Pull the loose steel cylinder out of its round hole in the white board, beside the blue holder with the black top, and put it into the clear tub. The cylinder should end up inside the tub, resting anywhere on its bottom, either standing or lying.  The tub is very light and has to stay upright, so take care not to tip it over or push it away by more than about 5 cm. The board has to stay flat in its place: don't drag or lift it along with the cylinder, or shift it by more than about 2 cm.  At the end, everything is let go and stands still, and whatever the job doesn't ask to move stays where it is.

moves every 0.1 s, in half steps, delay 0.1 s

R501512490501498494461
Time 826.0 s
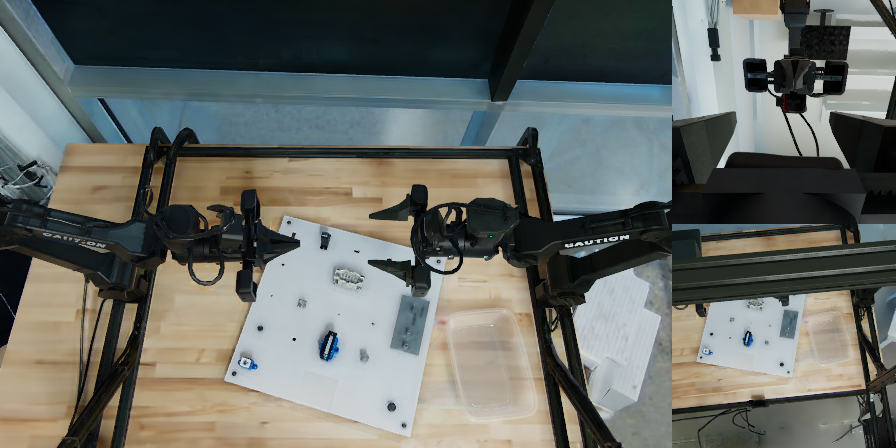C565 R509686329400506505496501400080

R502526482501496488461
R505556459503490475474
R507576441504484467493
R510594426505480459500
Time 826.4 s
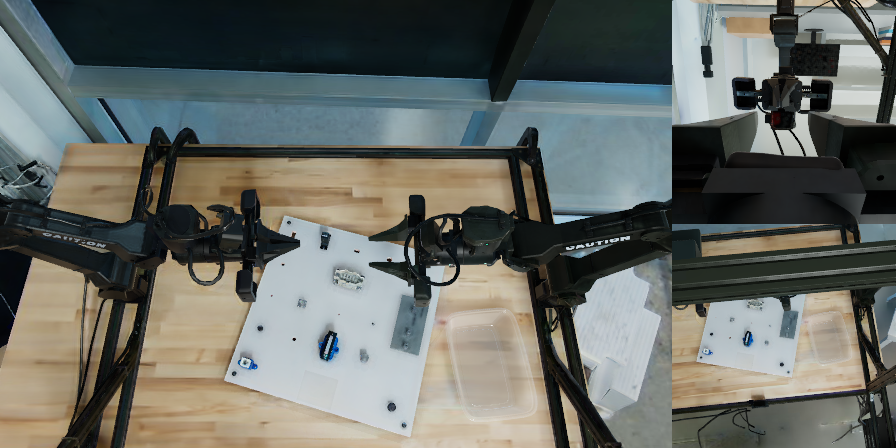C565 R510693323402518500501502400043

R509602424505480455500
R509604420507480453500
R511602420507480453500
R510592428505482457500
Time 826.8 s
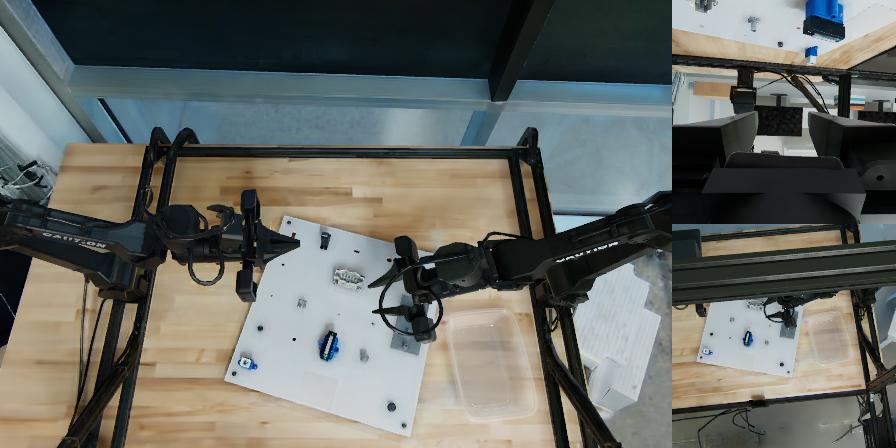C565 R512714307413548487516504401043

R509584437504482461500
R506568451505486469500
R505554457503488475500
R505536471502492484500
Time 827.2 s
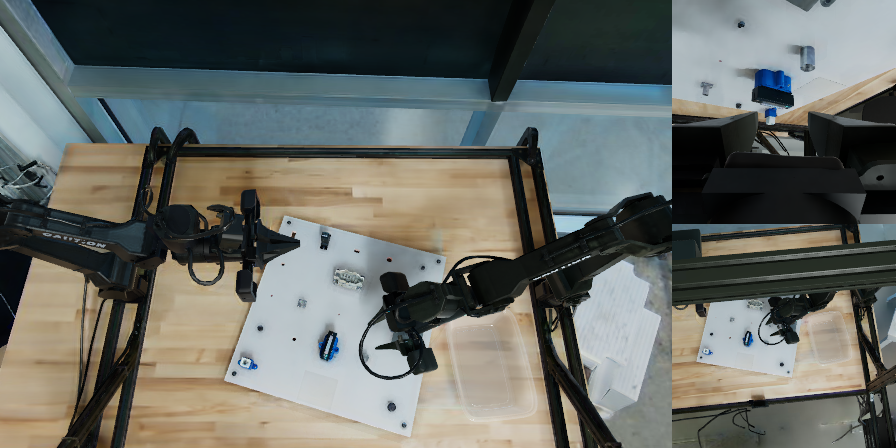C565 R513730295429568480528501404043

R502524482501496490500
R501514494
hold
hold
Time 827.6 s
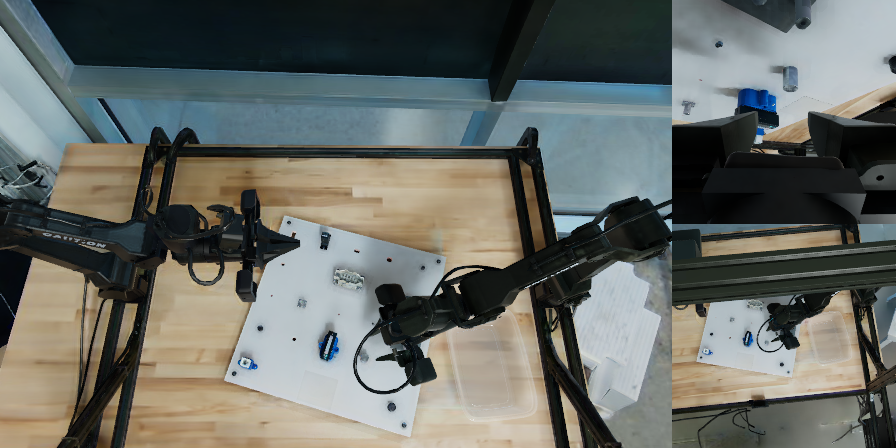C565 R514734292434572479531500405043

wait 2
R498506496502500496494
R493512495503500492494
R486524485506498483500
R480532482507498477500
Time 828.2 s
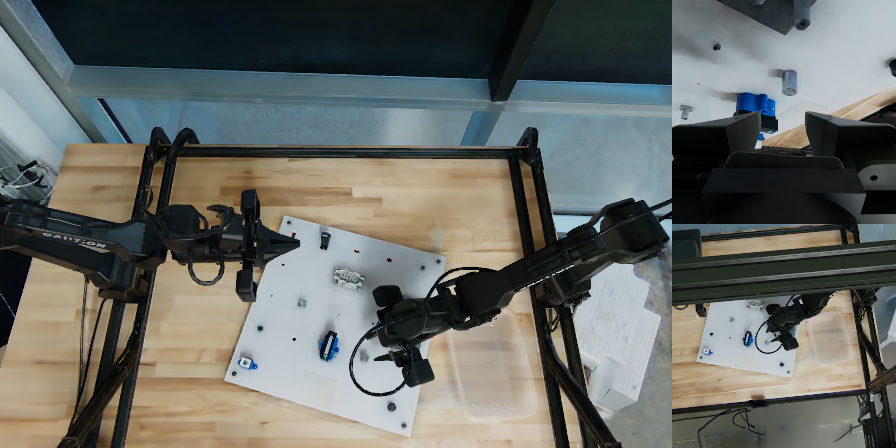C565 R513736291438576480531500405037

R484538484507498477500
R491538491508498479500
R496534496506500483500
R498528498505500487500
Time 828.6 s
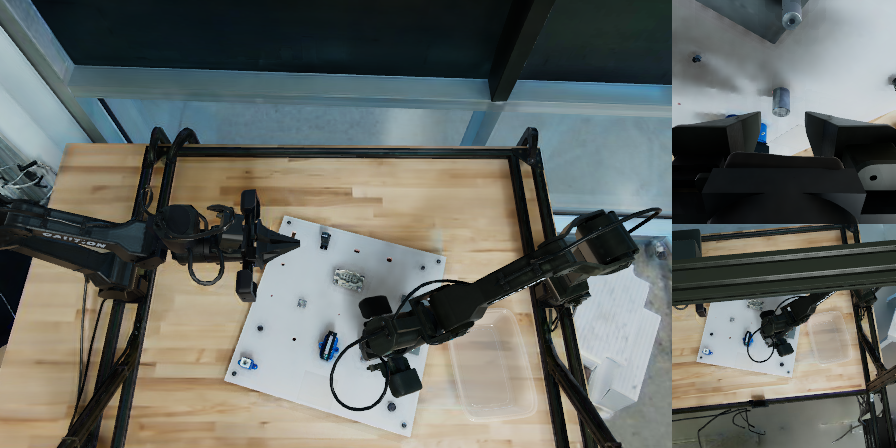C565 R510743288450585483533500405037

R500520500501500494500
R498512500
R500506502
hold
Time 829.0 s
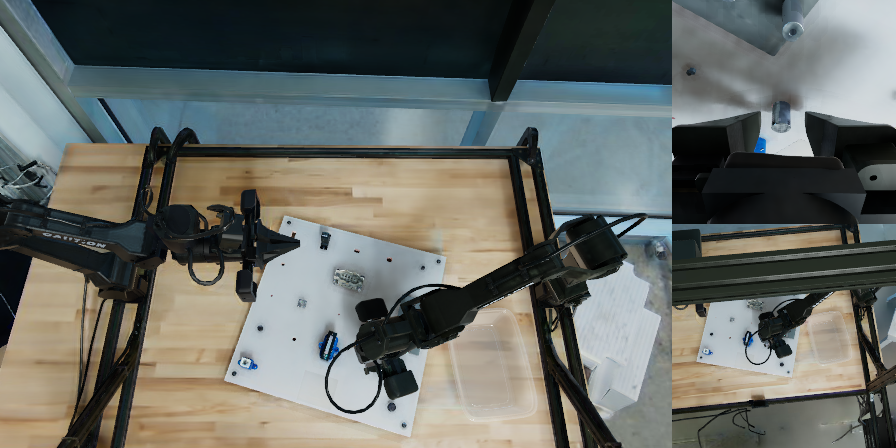C565 R510746288453587484532500405037

hold
hold
R502502500502500500463
R500500500500500500463
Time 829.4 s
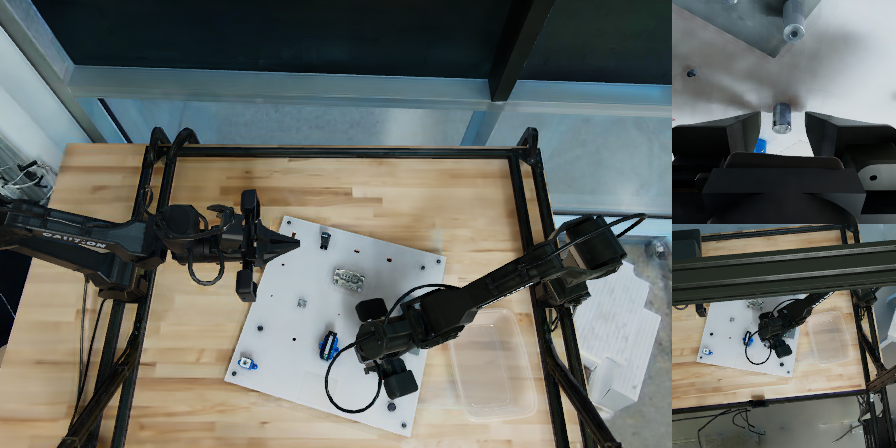C565 R510747288454587484532500405031

R500500500500500500476
R500500498500500500485
R502500498500500500485
R502500500500500500485
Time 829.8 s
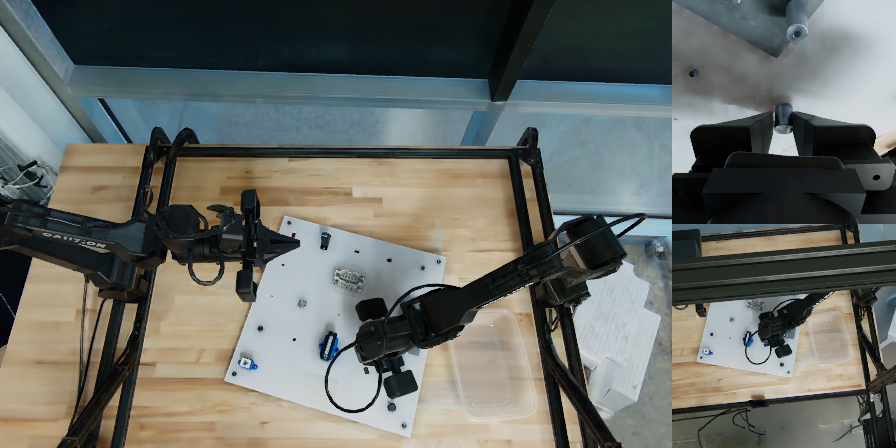C565 R510747288453587485532500405016

R500494500
R500488500
R500472500
R500458498
R500446500
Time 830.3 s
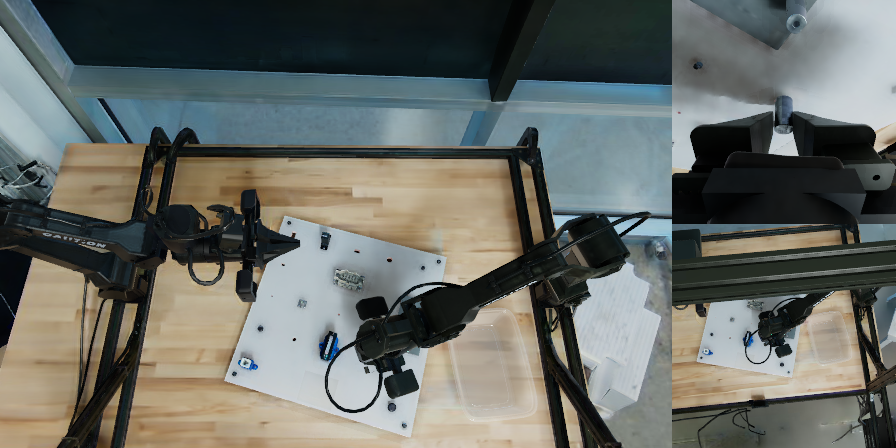C565 R510743288454587485532500405016

R500438498
R498448498
R498464500
R500484500
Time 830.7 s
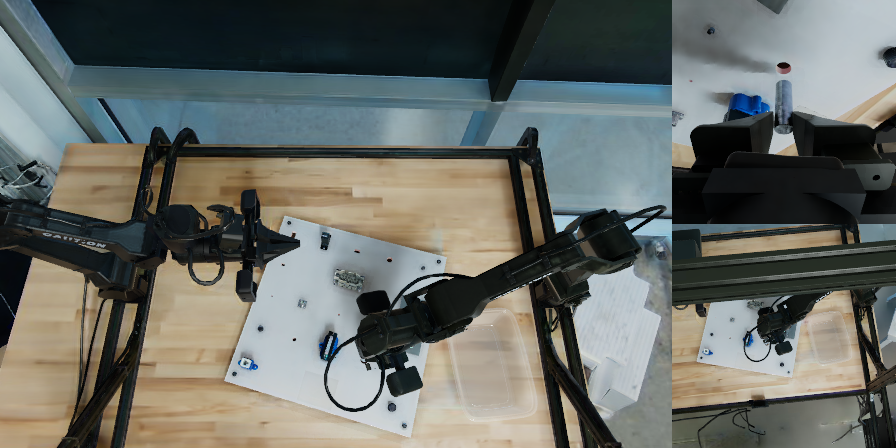C565 R510733288454587485532500405016

R500492498
hold
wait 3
R512490499500496500490
R526480501500494500490
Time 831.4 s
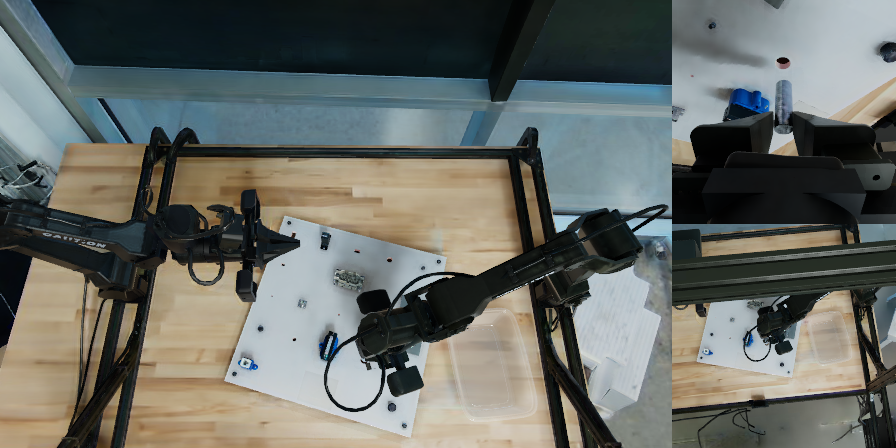C565 R510732288454587484532500405016

R560468497500488500490
R588464496500484500490
R614474495500482500490
R626486496500480500490
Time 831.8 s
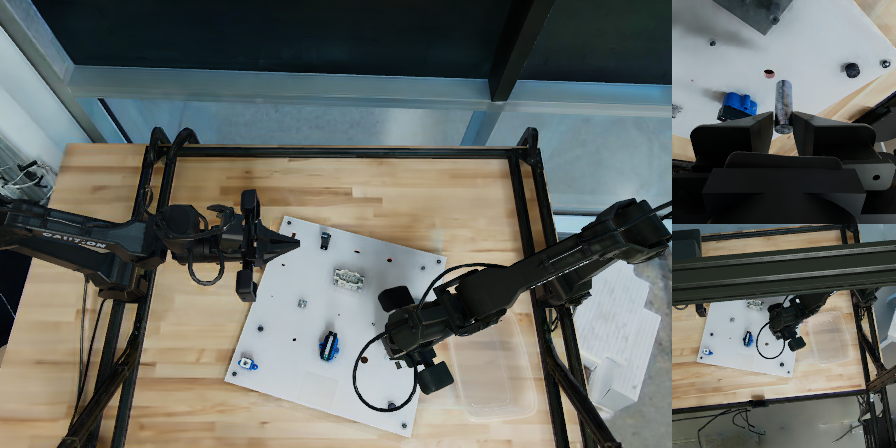C565 R523725287455587480540500408016

R630496495500478500490
R630498495500478500490
R626512496502480500490
R620520496500482500490
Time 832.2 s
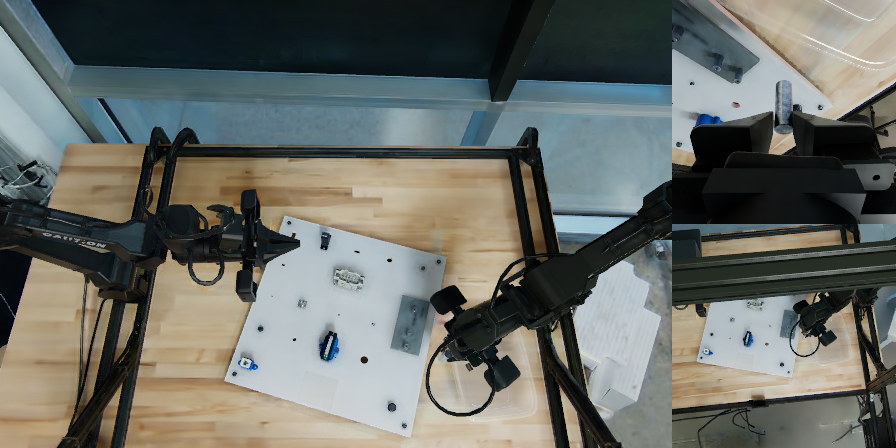C565 R549723286458587473554500416016

R588548498500484500490
R560570499500484500490
R528576499500490500490
R512572499
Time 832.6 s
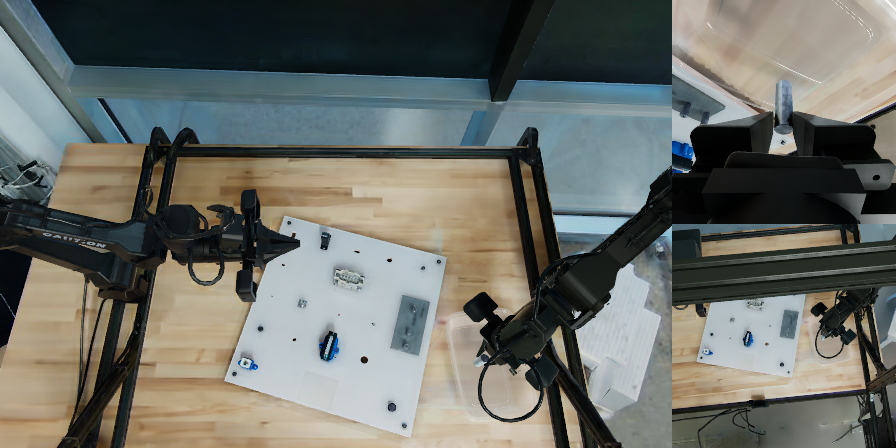C565 R566733286461587469562500422016

R502558500
R502550502
R500534500
R500522498
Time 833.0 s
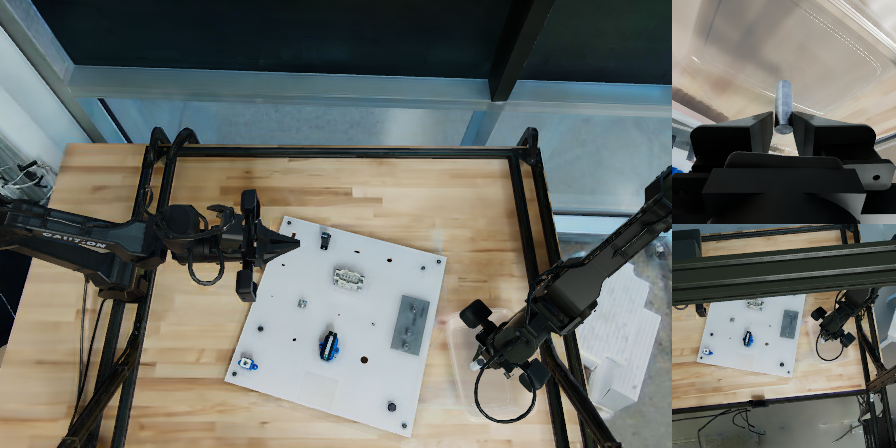C565 R566744285461587469563500422016

R500510500
R500504502
hold
hold
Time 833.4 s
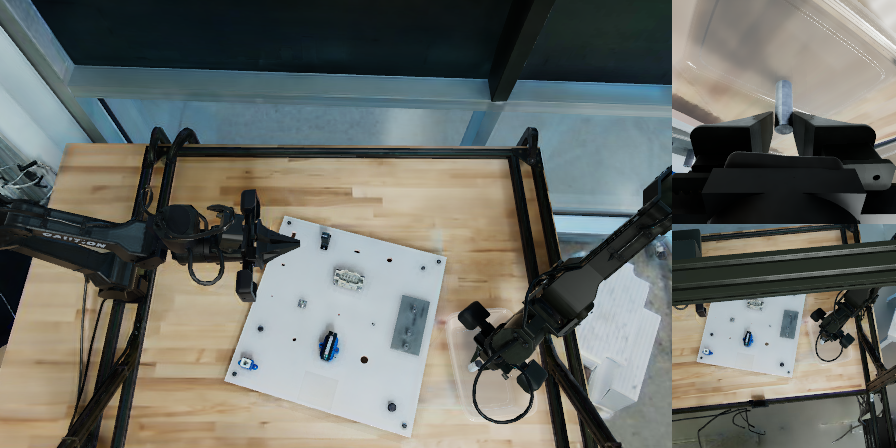C565 R566746285461586468563500422016

R502504502
R502502502
R502502500502498500523
R502502500502498500523
R500502502500500500519
hold
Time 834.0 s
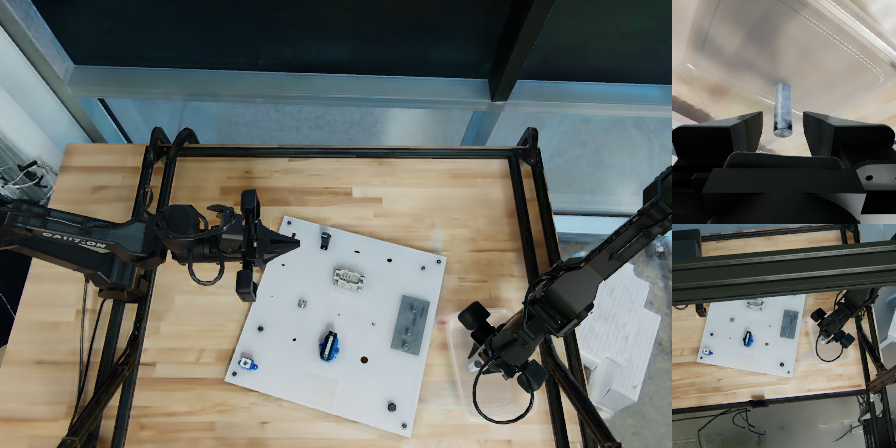C565 R566746285462587469563500423035

hold
hold
hold
R502486500
R500470500
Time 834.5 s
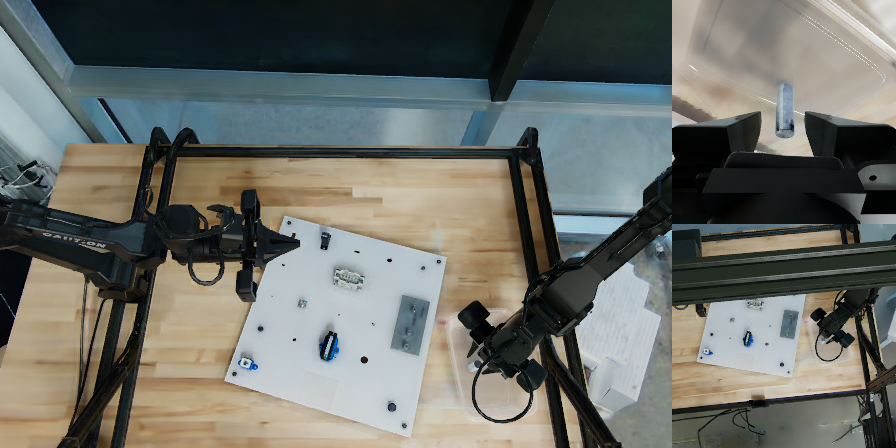C565 R566746286461587469563500422037

R504432502493500509500
R511406507486500516500
R518398516479500525500
R525398521475500531500
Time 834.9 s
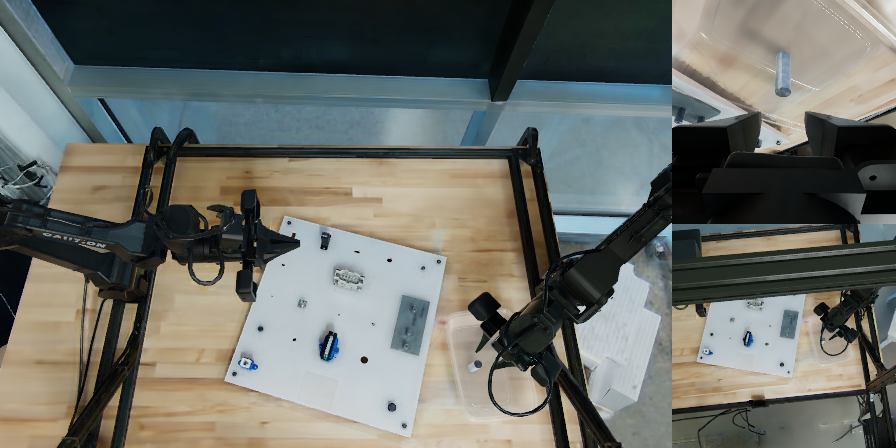C565 R568732287455581463563500423037

R522426518481500524500
R516450512486500516500
R507476505493500507500
R500492502
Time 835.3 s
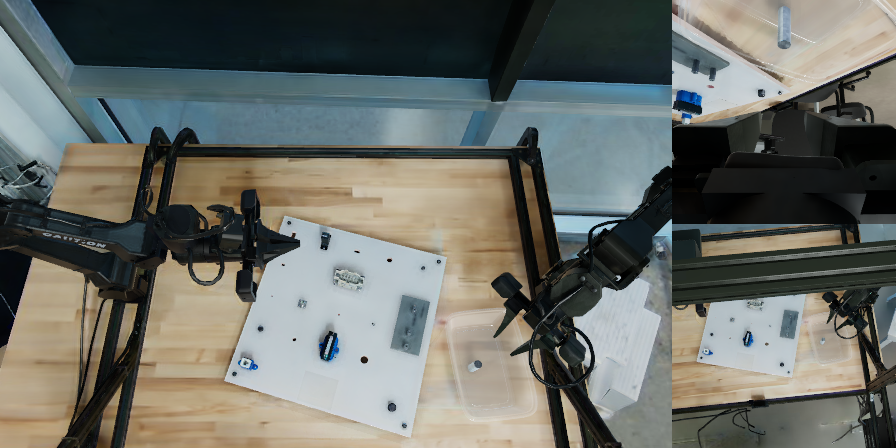C565 R572718290443568454563500422037

hold
hold
hold
hold
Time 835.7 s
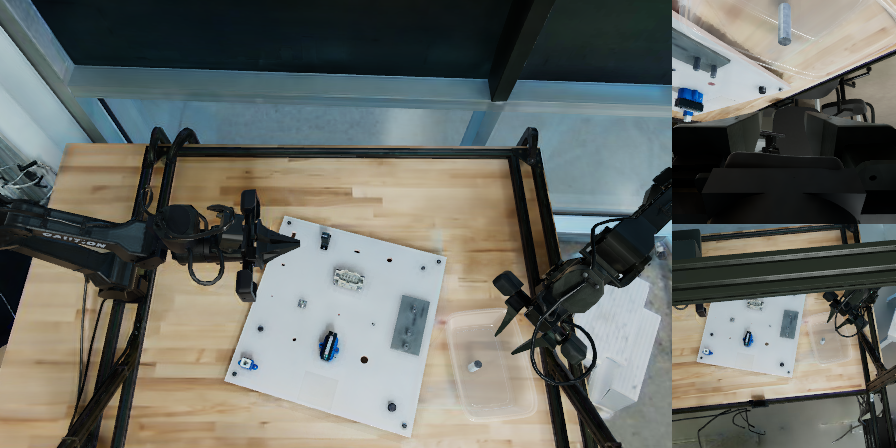C565 R572717290443567453563499422037

hold
hold
hold
hold
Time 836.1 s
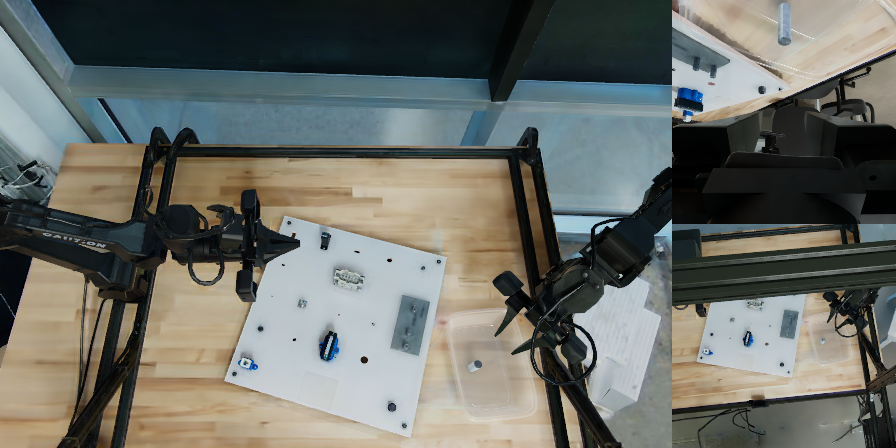C565 R572717290443567453563499422037

hold
hold
hold
hold
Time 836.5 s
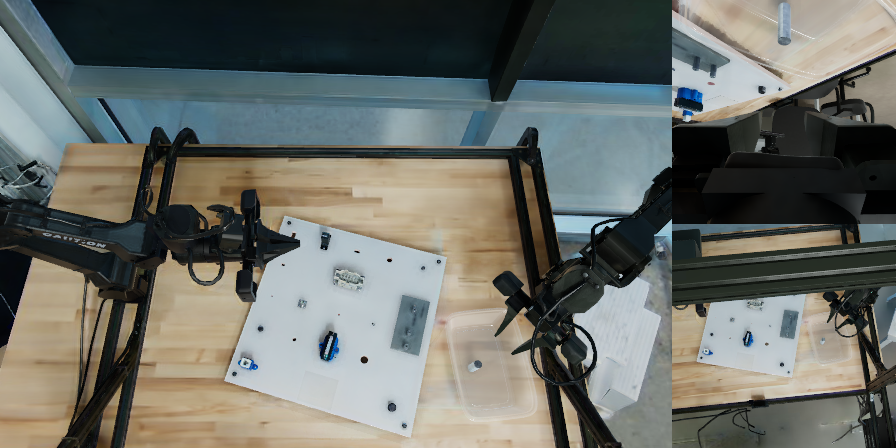C565 R572717290443567453563499422037

hold
hold
hold
hold
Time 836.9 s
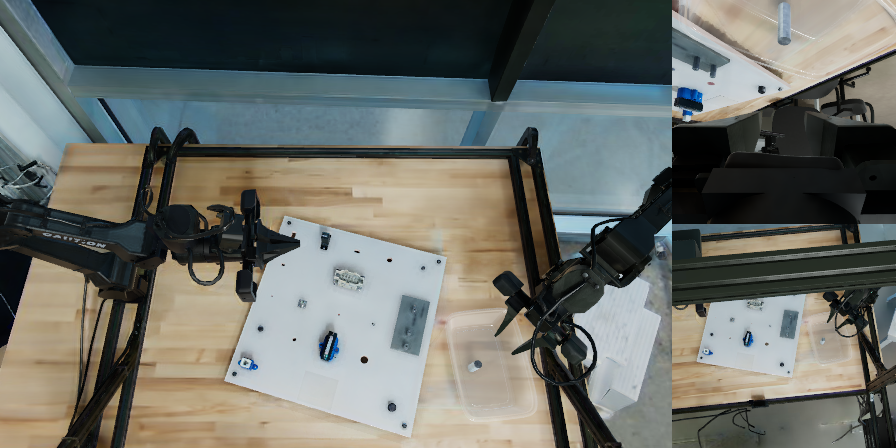C565 R572717290443567453563499422037

done
